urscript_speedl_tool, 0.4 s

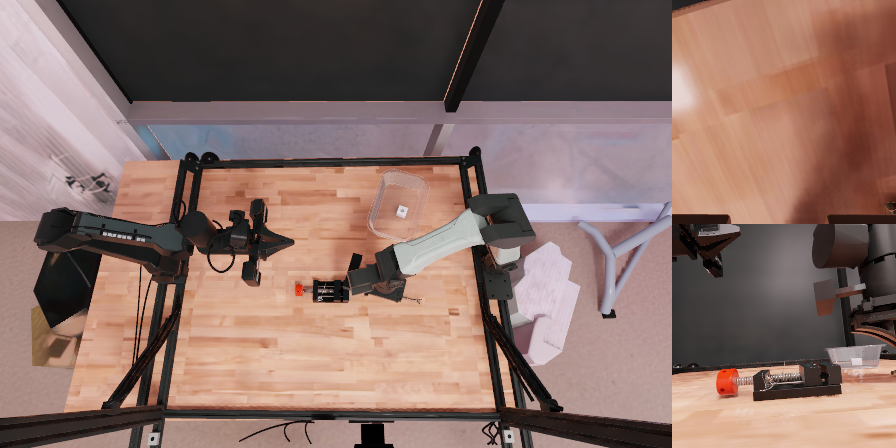R 175 1043 235, 4 100 1, 29 -2 96, 9. Camera 1068, 0 92 39, 100 0 0

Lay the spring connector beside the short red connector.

speedl(in_tool([0.003, 0.007, 0.023, 0.01, 0.01, 0.04]), a=5)
rq_move(255)
